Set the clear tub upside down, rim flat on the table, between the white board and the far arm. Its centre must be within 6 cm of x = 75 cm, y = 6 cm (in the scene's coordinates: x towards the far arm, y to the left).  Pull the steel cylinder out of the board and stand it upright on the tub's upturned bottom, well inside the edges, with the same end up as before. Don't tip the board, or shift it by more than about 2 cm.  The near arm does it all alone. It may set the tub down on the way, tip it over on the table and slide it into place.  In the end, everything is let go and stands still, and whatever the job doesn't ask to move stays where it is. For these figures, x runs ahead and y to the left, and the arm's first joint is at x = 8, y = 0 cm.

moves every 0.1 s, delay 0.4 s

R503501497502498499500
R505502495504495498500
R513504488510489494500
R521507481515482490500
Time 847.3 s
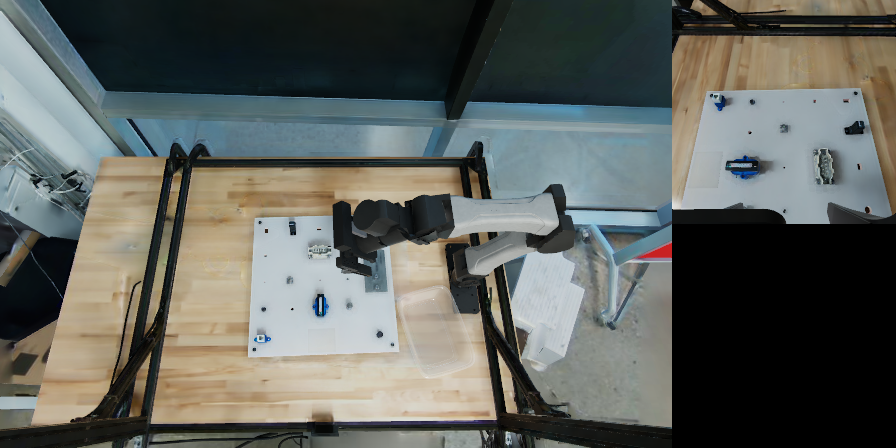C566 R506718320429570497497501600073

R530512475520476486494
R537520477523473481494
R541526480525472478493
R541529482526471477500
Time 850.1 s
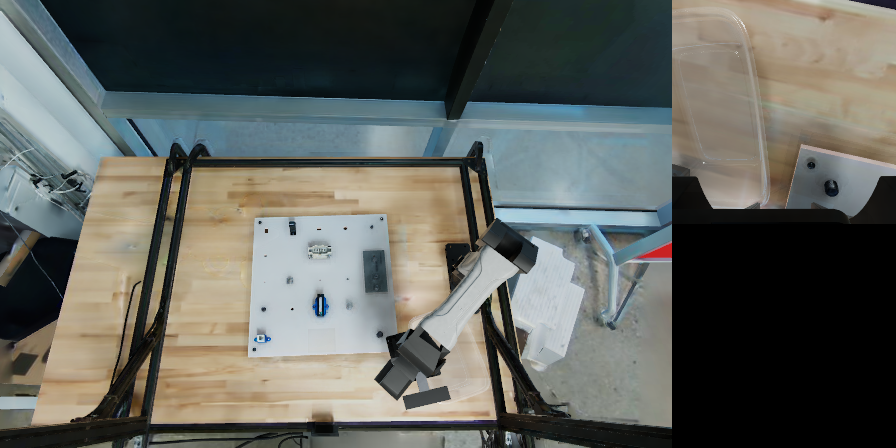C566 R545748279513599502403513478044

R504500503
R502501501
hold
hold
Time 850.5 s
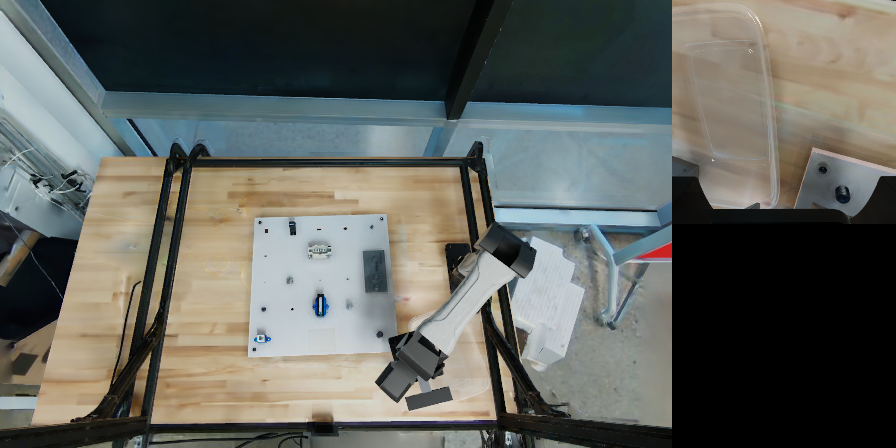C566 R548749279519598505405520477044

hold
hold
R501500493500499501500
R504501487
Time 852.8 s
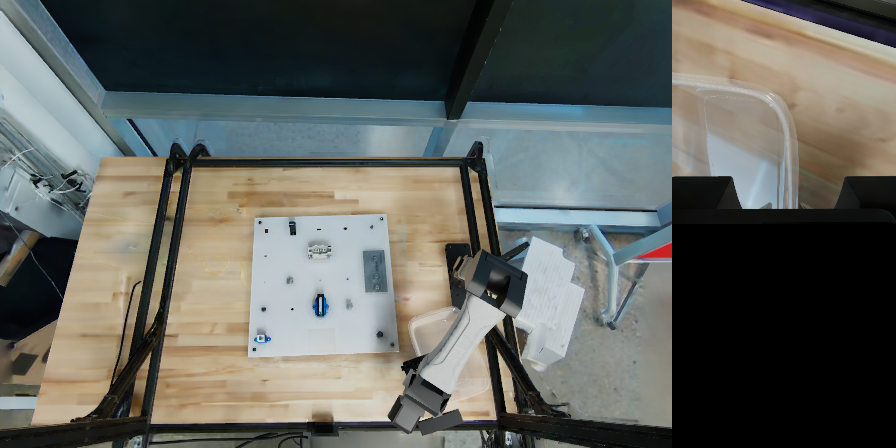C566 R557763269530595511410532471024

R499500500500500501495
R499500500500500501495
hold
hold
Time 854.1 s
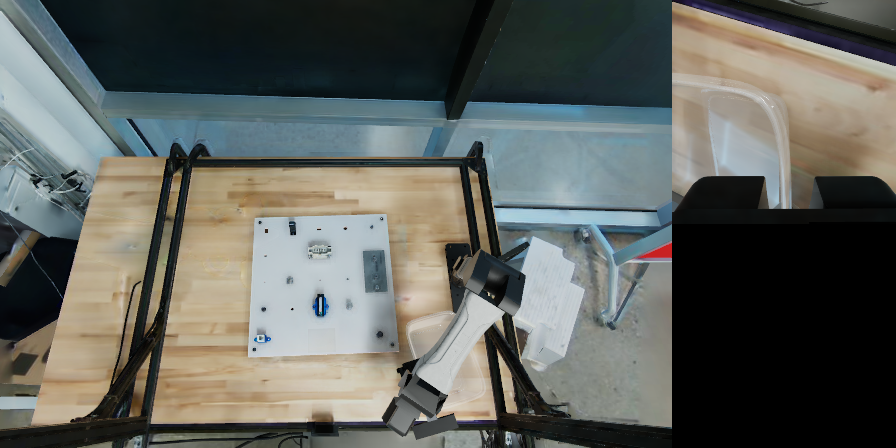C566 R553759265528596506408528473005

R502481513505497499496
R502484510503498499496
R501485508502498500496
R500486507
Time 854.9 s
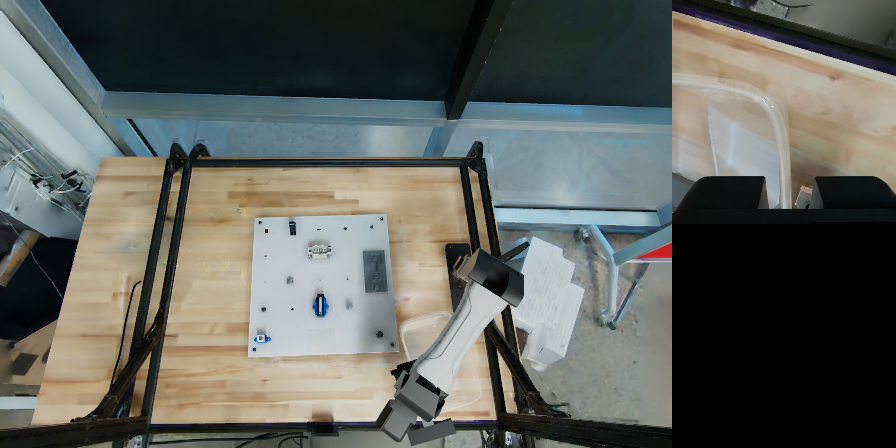C566 R548749264524597507407524473005

R501494502
R500497500
hold
hold
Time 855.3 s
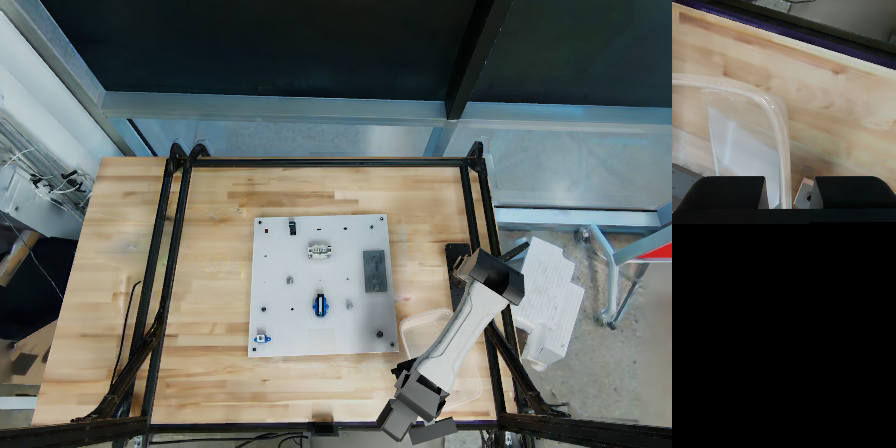C566 R548746266524597509407525472005

hold
hold
hold
hold
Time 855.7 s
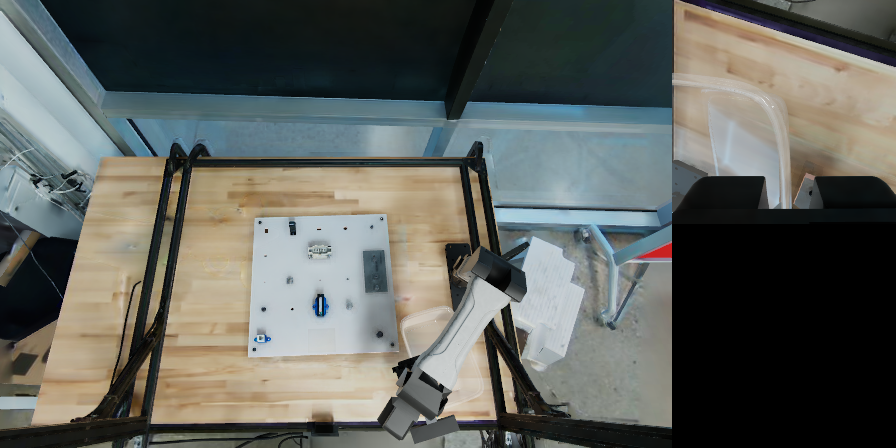C566 R548745266523597508407525471005

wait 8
R496496500499500503496
R493492502498500505496
R482479506496501513496
R472467510493502520496
R460457514491503528496
R453453516491503531496
R446455518492504533496
R441457518493503534496
R436458519493503534496
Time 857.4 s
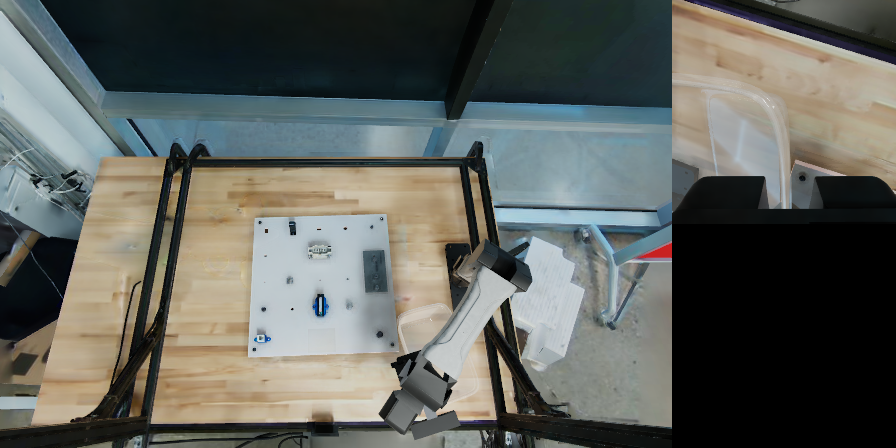C566 R544739268513599504405513472005

R433458520493503535496
R430459521494503534496
R428461521495503533496
R427465522497502532496
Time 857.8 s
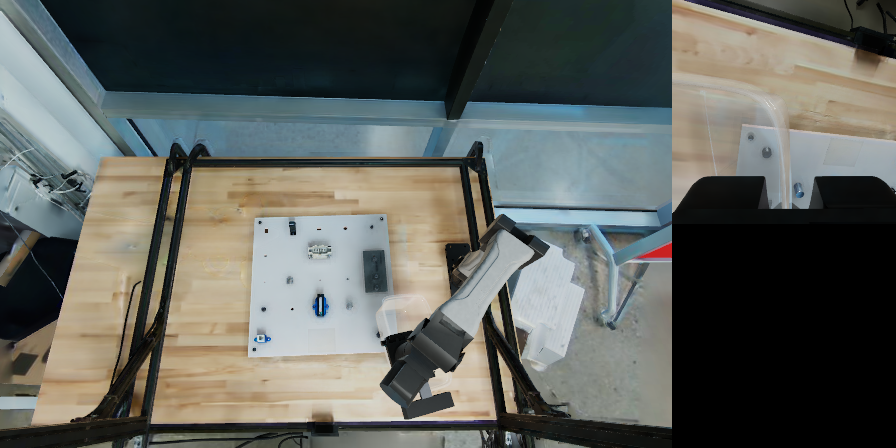C566 R529725274481598495405480477005

R425468522498502531496
R424471521498502530496
R422472520498502530496
R424480518498502529496
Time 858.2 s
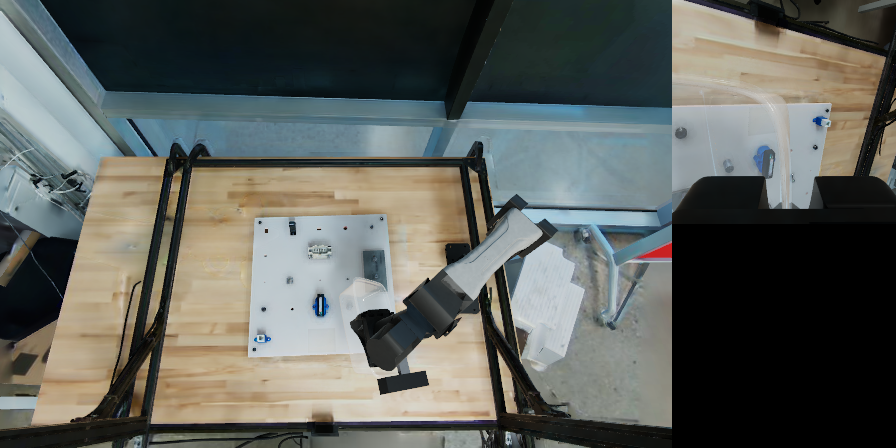C566 R509712282449585489416448486005

R425490517499502526496
R425502516500501523496
R424509515500501522496
R421510517500501522496
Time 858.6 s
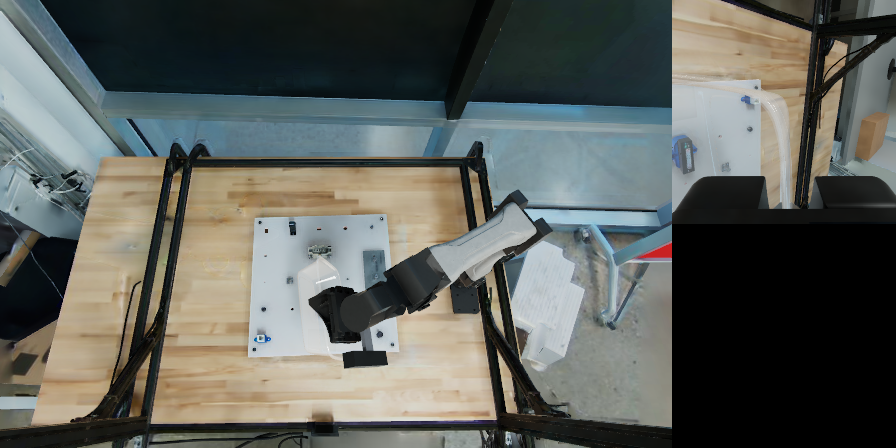C566 R487702292426566490434425493005

R419508516499501524496
R416508515499500525496
R415505515499500526496
R418510511499499527496
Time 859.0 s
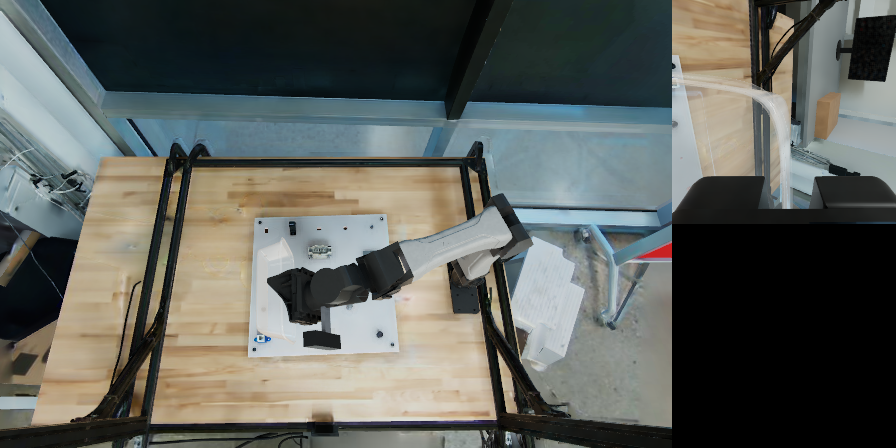C566 R466699301412547495454411498005

R423515509499499528496
R433527504499498526496
R440538500500498523496
R453542497500497518496
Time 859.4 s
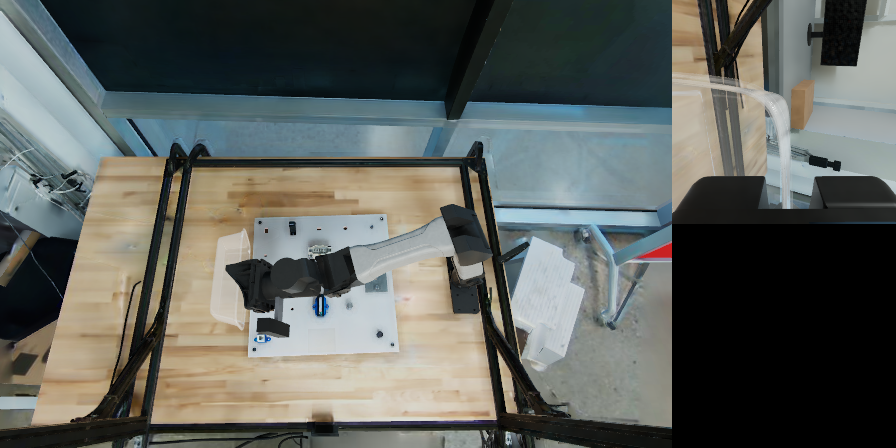C566 R441708310405530501470405499005

R463541495500497516496
R476529495500497513496
R484518495500497511496
R491506496500497509496
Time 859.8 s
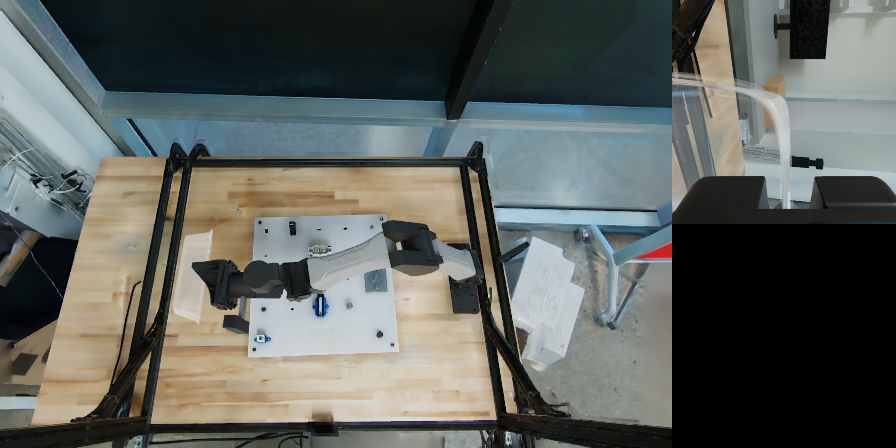C566 R420721314401510503490401500005

R494500497501497507496
R496500497501497505496
R496506498501498503496
R496510498
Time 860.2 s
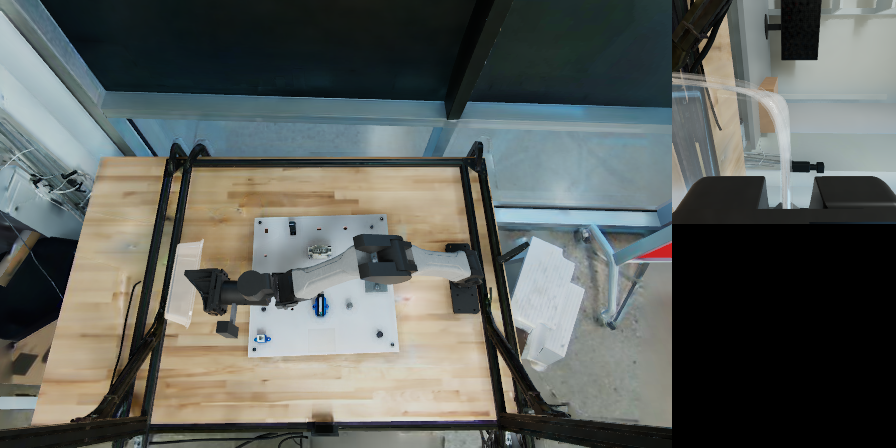C566 R413732314400502502498400501005

R496511497
R497512498
R499511499
R499506499
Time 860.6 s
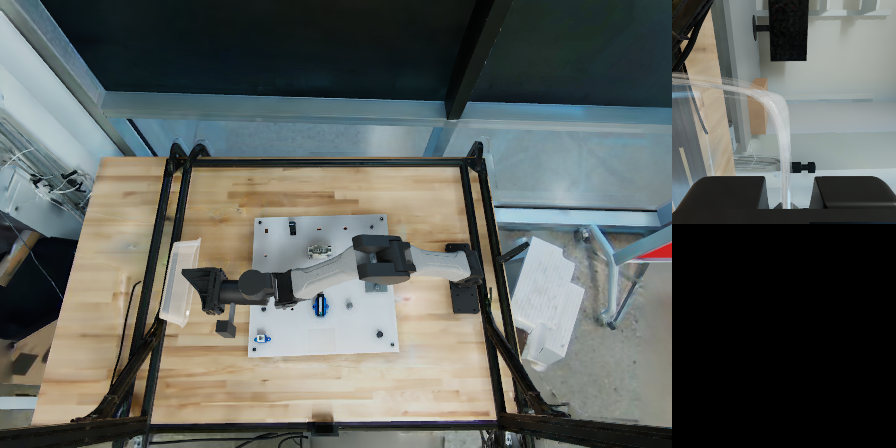C566 R413729313400497502503400501005

hold
hold
hold
hold
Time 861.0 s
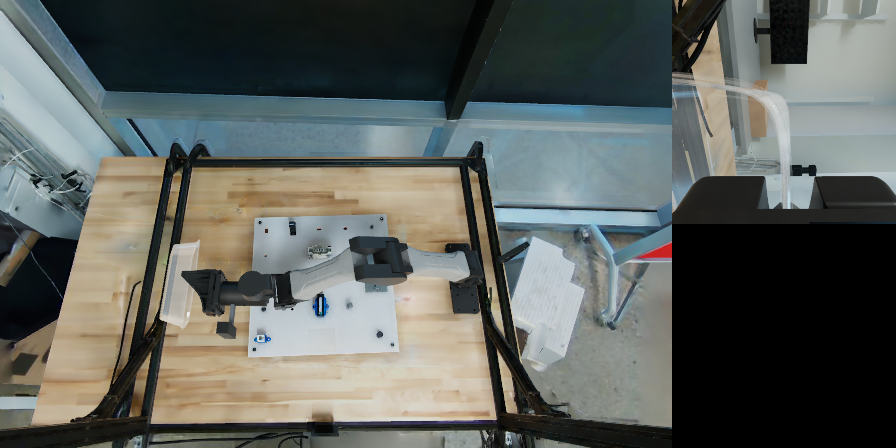C566 R412732313400497500503400500005

hold
R500503500
R500506500
R500508500
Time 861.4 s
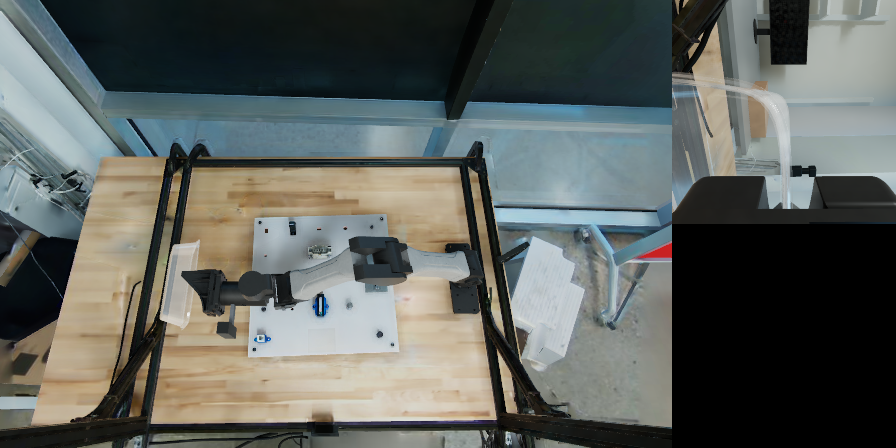C566 R412732313400497500503400500005

R500511500
R500511500
R501510500
R501510500
R501510500
R501511500
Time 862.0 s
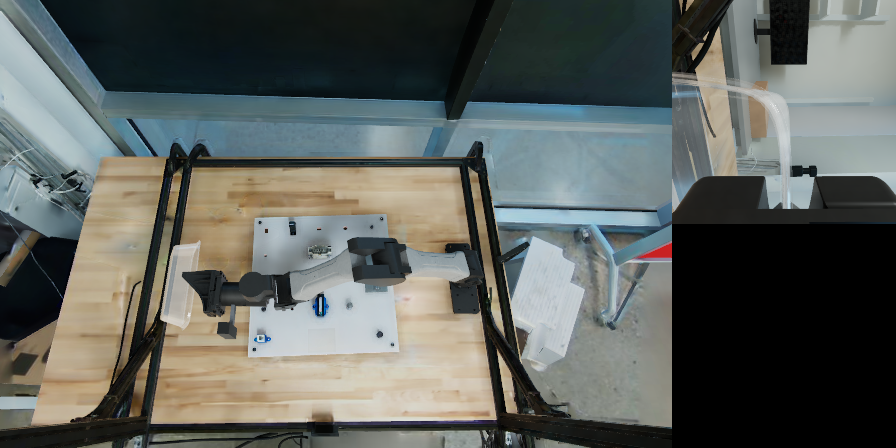C566 R412734313400497500503400500005

R501513500
R501514500
R501512500
R501513500
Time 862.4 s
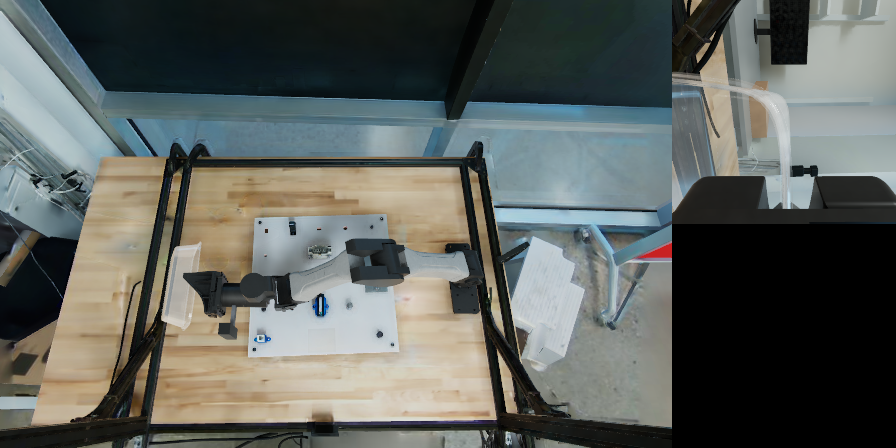C566 R412736313400496500504400500005

R501516500
R501515500
R501518500500500497496
R501521500500500496496
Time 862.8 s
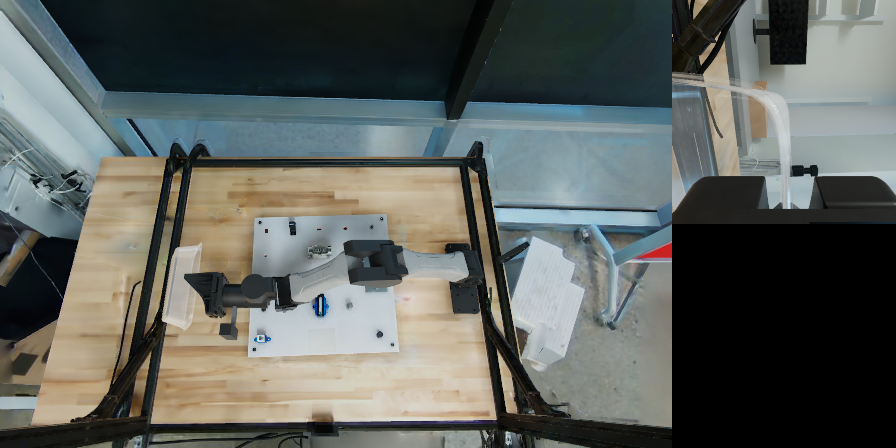C566 R412738313400495500505400500005

R501521500500500496496
R501523500500500495496
R500526500500500495496
R500526500500500494496
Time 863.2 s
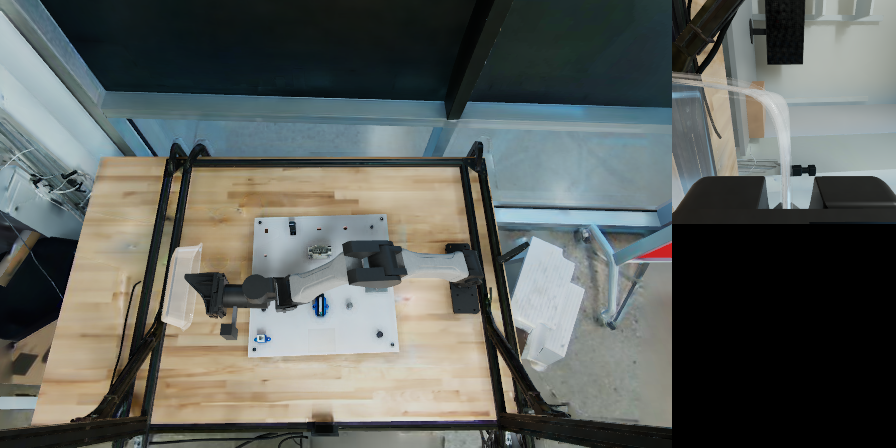C566 R412738313400493500507400500005

R500500500500500500496
R500500500
hold
hold
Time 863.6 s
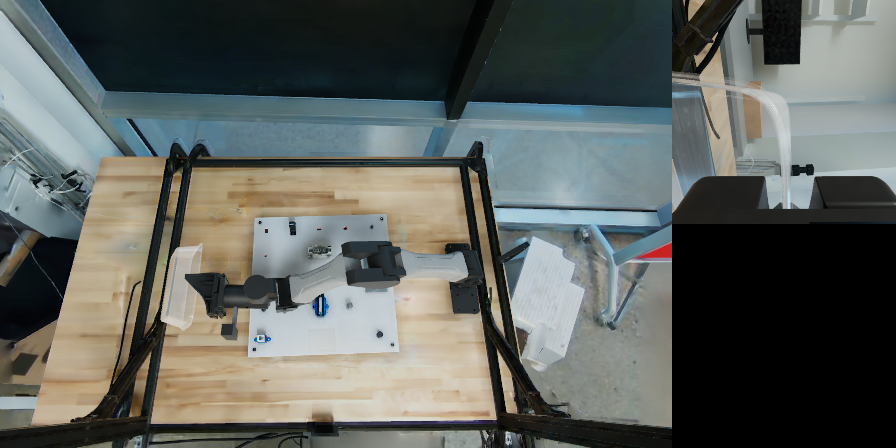C566 R412738313400491500509400500005

R503498500500500501496
R506494500
R509498500500500500514
R513504500500500498505
R515508500501500491515
R515505500501500487500
R514503499501500483519
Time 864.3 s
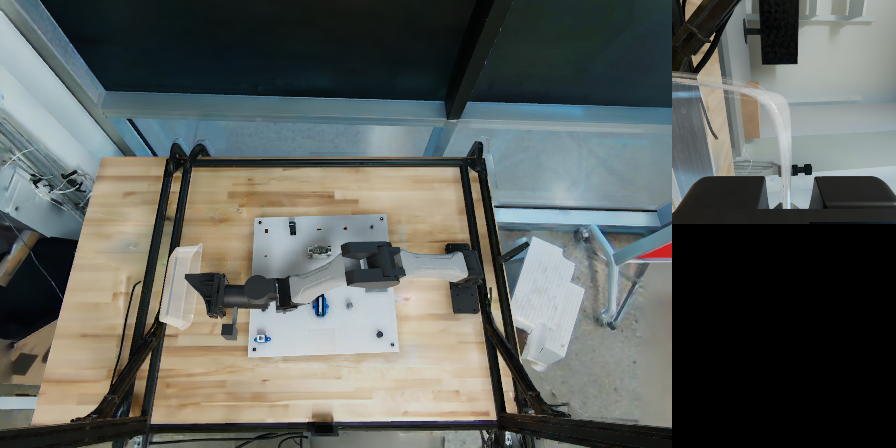C566 R412738313401490500510401500005

R514500499500500482511
R514502499500500480519
R515506498500500479511
R514505498499500478518
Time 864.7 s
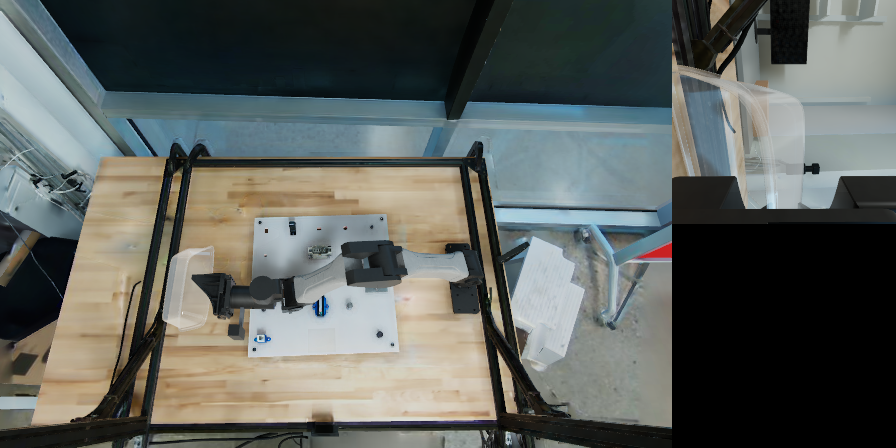C566 R415743313400496500504400499023

R514504498499500478510
R514501498499500478517
R513498498499500479509
R512494497498500481515
